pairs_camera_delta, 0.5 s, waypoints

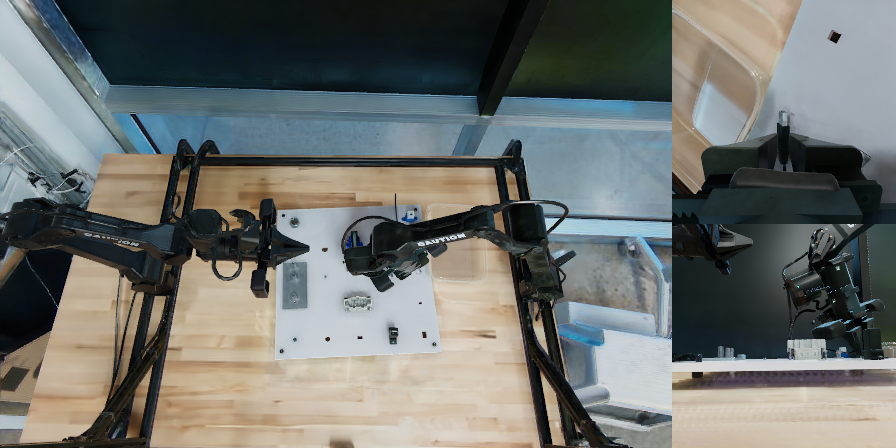R 189 98 1041, 37 18 91, -79 57 21, 10. Camera 1033, -1 -43 -90

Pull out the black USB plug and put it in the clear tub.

position x=+3 y=-5 z=-10 rotation rx=+11.1 ry=-8.5 rz=+12.9 grip=-10
